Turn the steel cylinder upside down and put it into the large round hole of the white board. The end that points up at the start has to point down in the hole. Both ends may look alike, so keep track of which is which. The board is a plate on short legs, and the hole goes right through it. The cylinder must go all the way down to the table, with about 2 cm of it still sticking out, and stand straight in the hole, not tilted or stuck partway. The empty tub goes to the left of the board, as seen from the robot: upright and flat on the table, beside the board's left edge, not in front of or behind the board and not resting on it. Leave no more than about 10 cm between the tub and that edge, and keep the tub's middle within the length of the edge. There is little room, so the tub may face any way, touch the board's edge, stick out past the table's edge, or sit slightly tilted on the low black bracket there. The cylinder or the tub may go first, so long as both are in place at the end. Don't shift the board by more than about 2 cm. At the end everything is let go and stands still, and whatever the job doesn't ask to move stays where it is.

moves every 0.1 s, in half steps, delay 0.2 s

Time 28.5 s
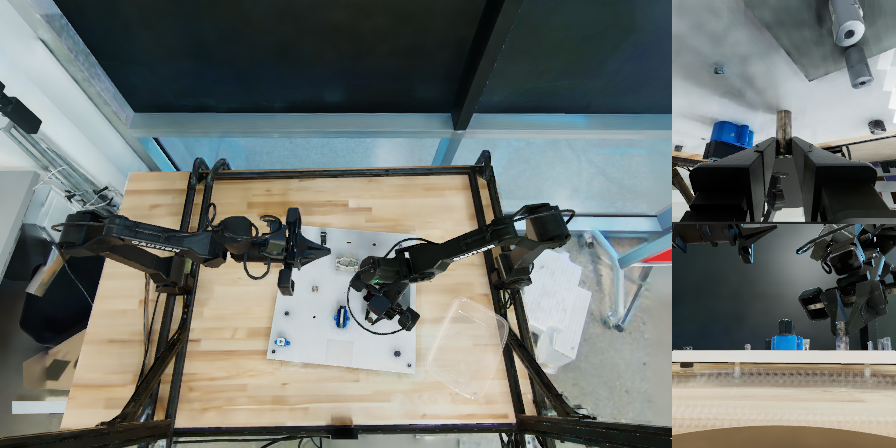C564 R515748299456573448578503437016

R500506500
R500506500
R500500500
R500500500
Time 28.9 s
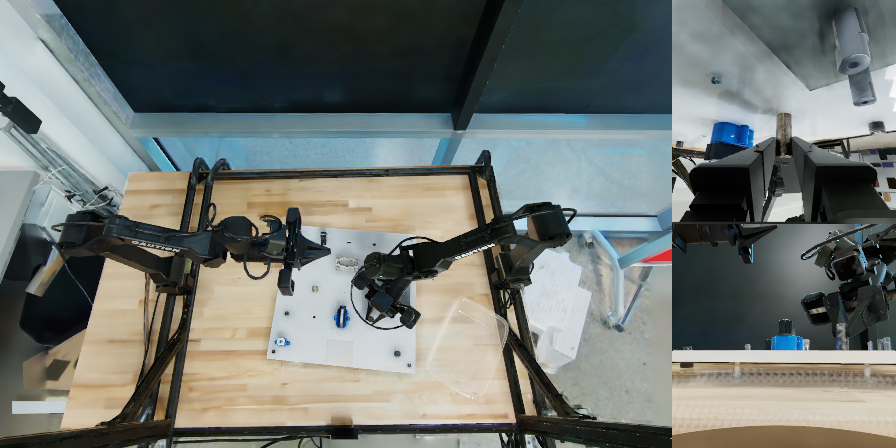C564 R515749299454571446578503437016

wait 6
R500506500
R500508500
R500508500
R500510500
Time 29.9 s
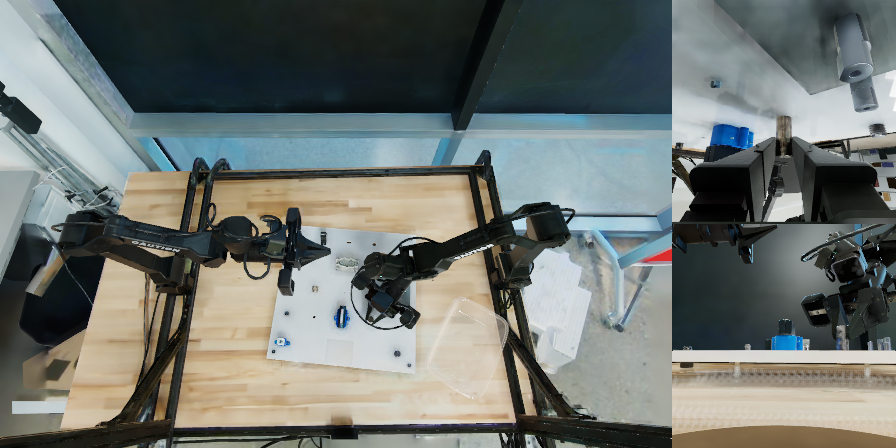C564 R515750299454571446578502437016

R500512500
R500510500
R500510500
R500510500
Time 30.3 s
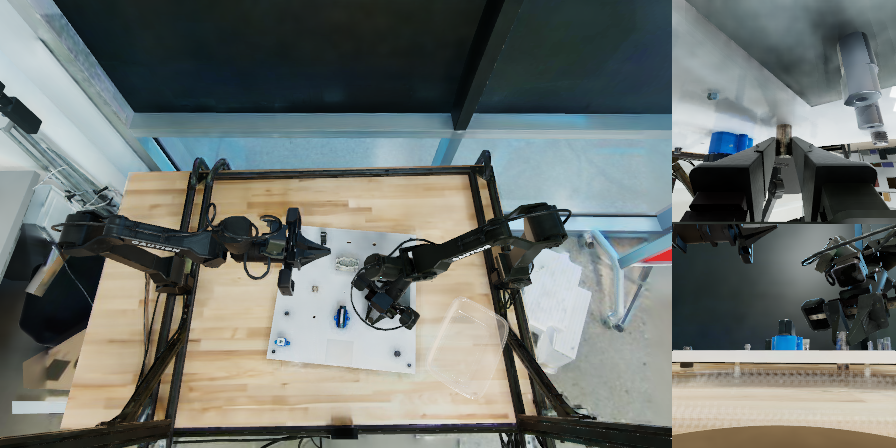C564 R515752299454571446578503437016

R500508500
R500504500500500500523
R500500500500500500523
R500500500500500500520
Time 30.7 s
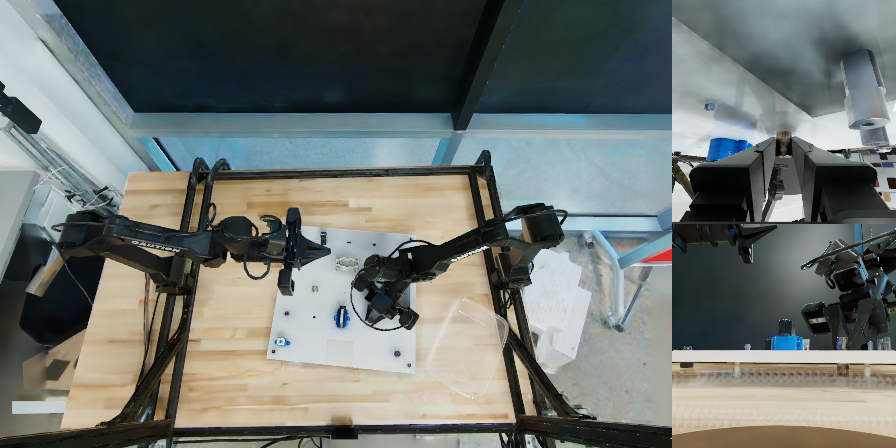C564 R515753299454571446578503437018

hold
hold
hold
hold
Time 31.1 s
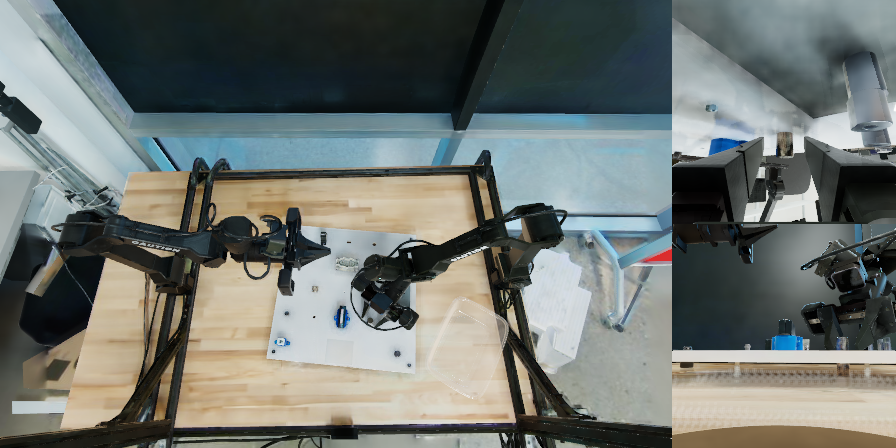C564 R515753299454571446578503437038

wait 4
R506484500
R512466499
R532462501500498496500
R550468504500498494500
R562480505500498490500
R562486505499498488500
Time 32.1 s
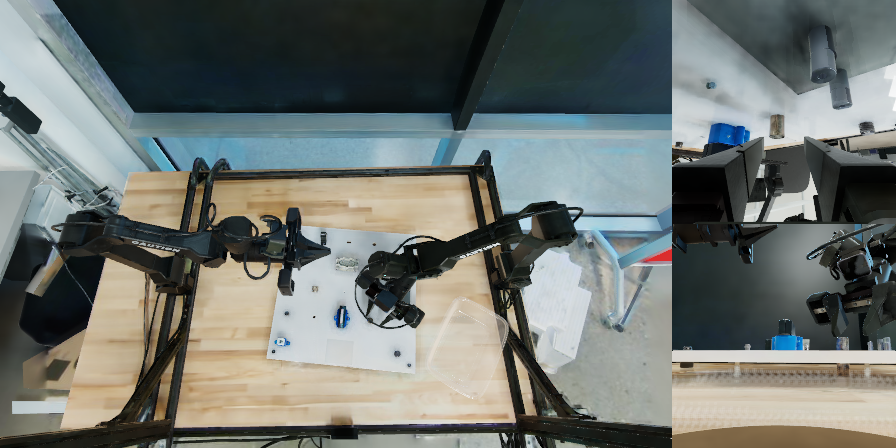C564 R521747300456572446578500437038

R560490503499496488500
R558492501499496488500
R556492501499496488500
R554492504499496488500
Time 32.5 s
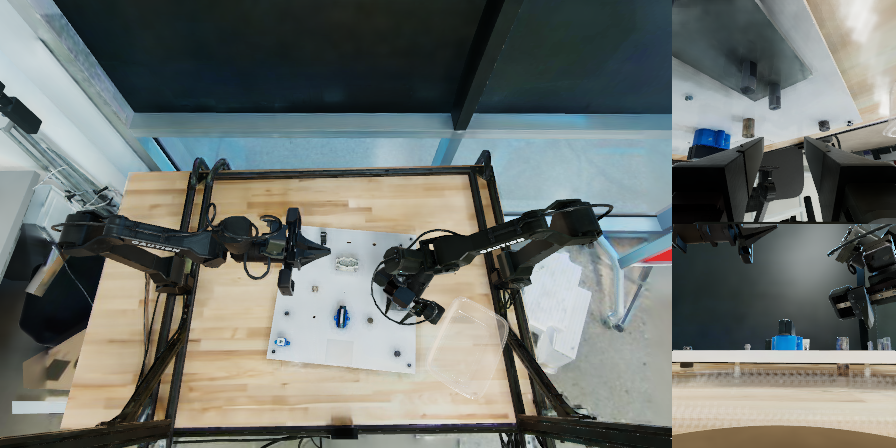C564 R533744300463575445579494439038

R550494502499494488500
R548494502499494488500
R546496502499496488500
R544496502499496488500
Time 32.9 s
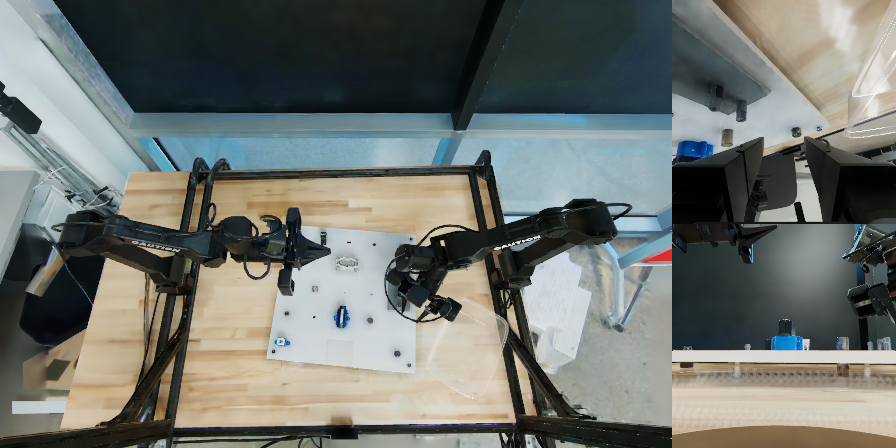C564 R543743301471577444580487441038

R540496502499496488500
R538496502499496488500
R536498502499496488500
R534498500499494488500
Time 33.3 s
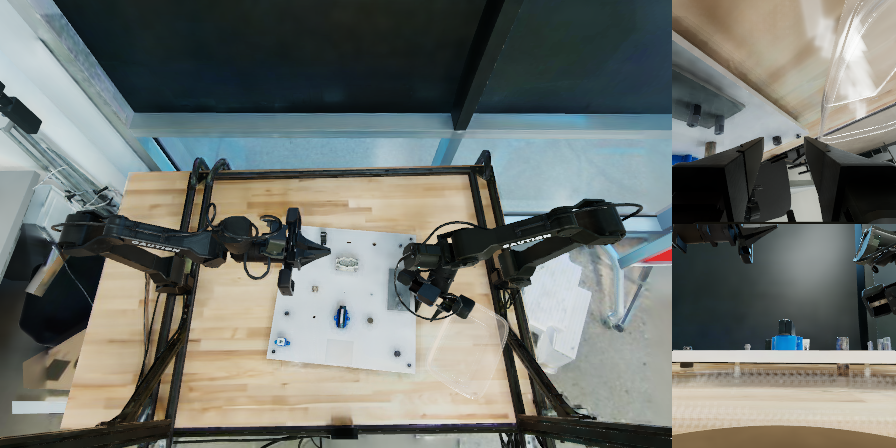C564 R552742301479579443580480443038

R530498501499494488500
R526500499500494490500
R514500499502496494500
R512500499500498494500
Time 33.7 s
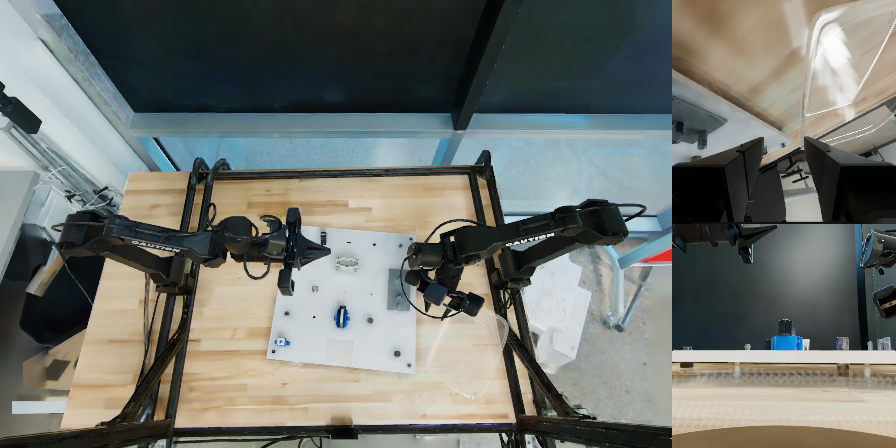C564 R558742301488581442580473446038

R512500499500498492500
R514502501500498492500
R510504500500496494500
R510506498500494492500
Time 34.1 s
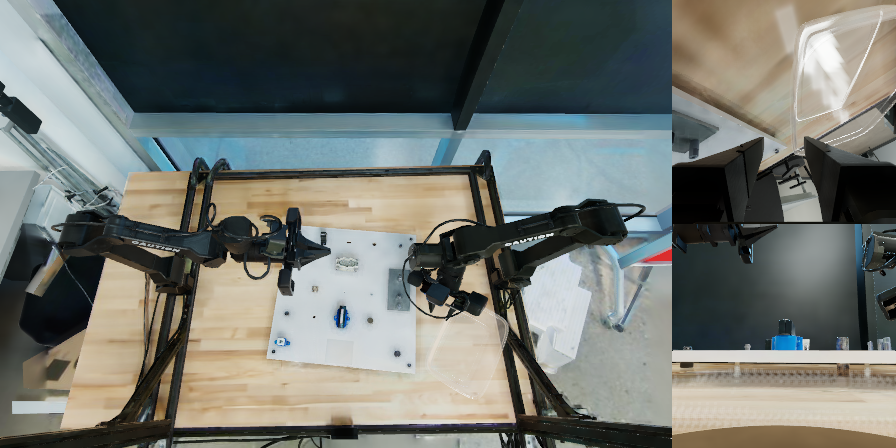C564 R560742301493581442579469447038

R508504498500496492500
R506504500500496494500
R504508498500496494500
R502506498
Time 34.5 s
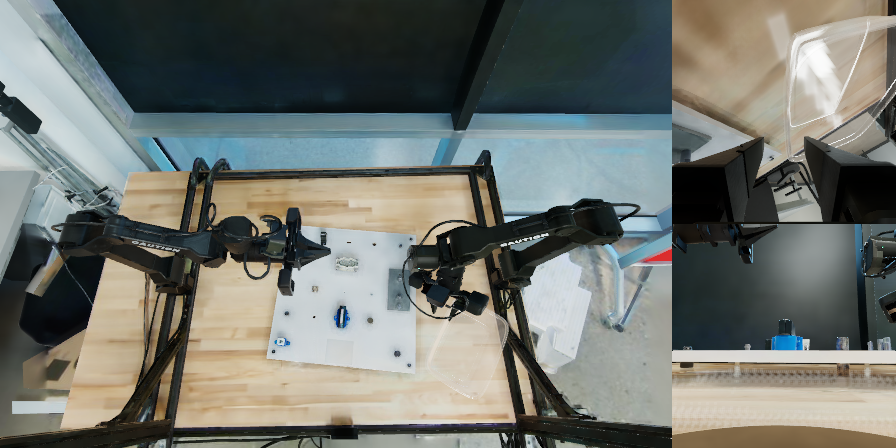C564 R562743301499581442579465450038

hold
hold
hold
R504510498
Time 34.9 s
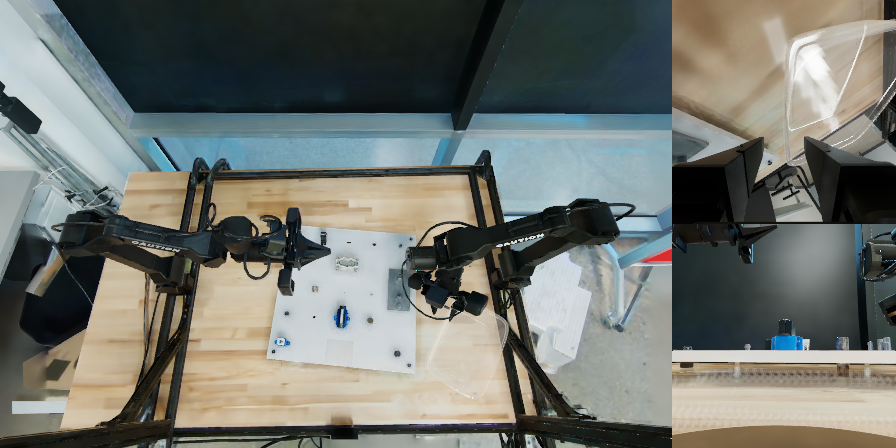C564 R562744301501581442579464451038

R508520496
R508520496
R506516496502502500500
R504514496
R504512498
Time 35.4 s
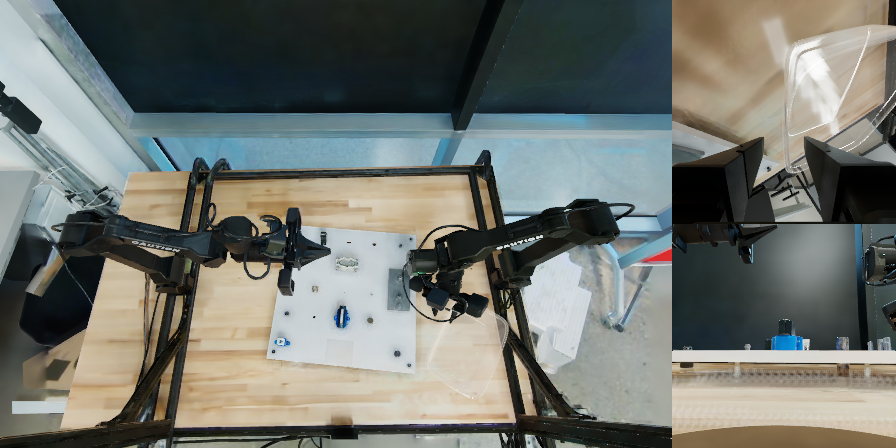C564 R564748300501581442579464451038

R504512498
R504510498
R504510498
R502510500
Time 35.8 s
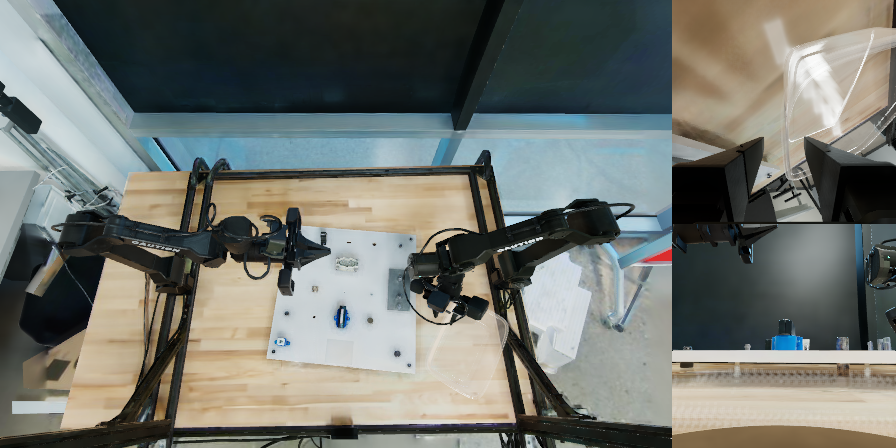C564 R564750299500582442579464450038

R502508500
R502504500500500500462
R502502500500500500462
R500500500500500500475
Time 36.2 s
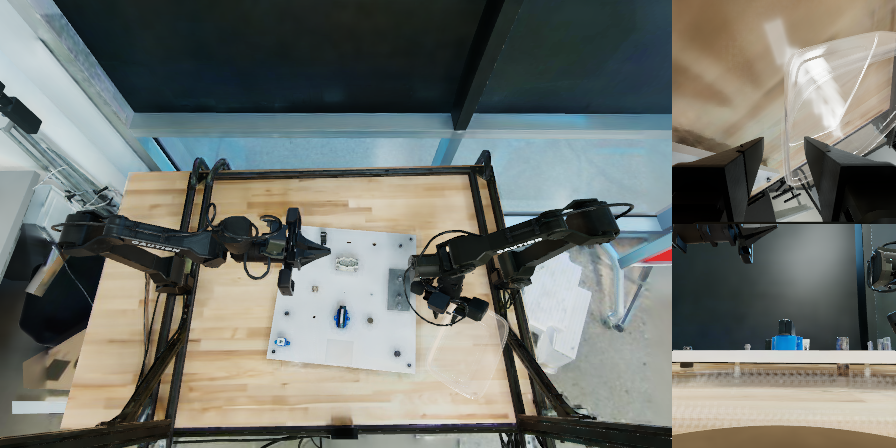C564 R565751299500582442579464450026

R500500500500500500494
R498500500500500500494
R500500500500500500494
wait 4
R500480500
R500460500
R492430496500508500494
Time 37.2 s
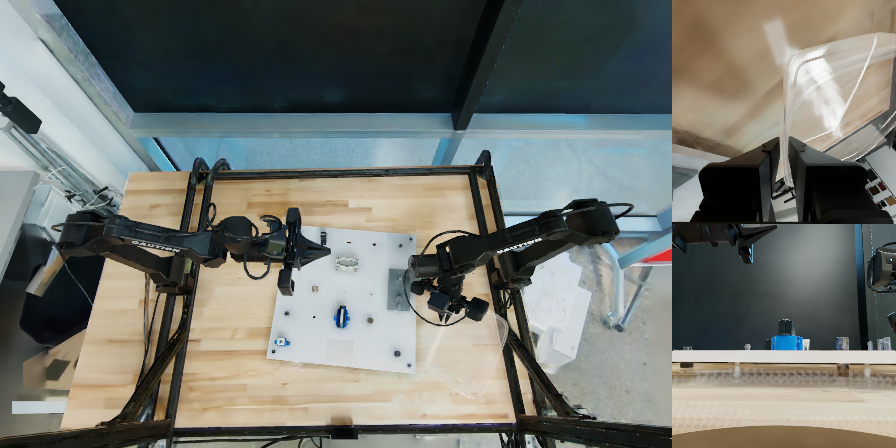C564 R564750299500582442579465450007

R484412495500516500494
R453416484498526502494
R431430475498530502494
R423458471498528502494
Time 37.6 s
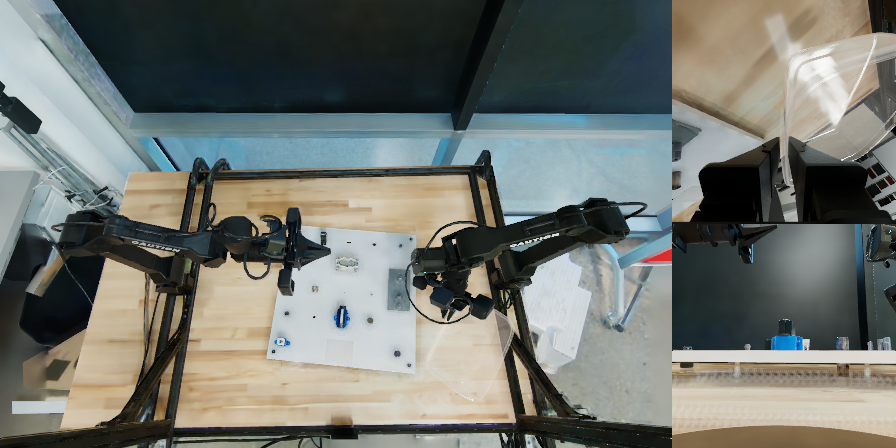C564 R561735298495582442574464443007

R427480473500524500494
R437492477500522500494
R435492477500522502494
R431496475498524502494
